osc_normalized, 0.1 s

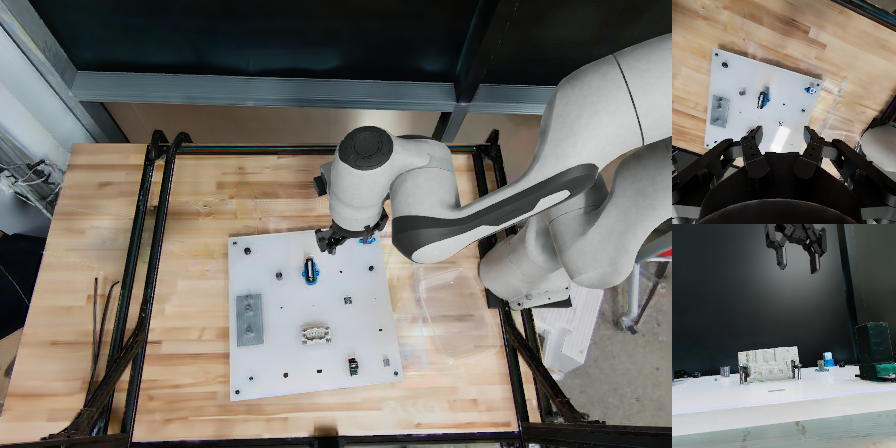R 415 5 245, 1 1 -100, -93 -36 -1, 64. Camera 476 314 1041, -4 -40 -91, -100 2 4

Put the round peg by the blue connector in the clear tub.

[0.139, 0.008, -0.090, -0.003, -0.007, 0.137, -0.35]
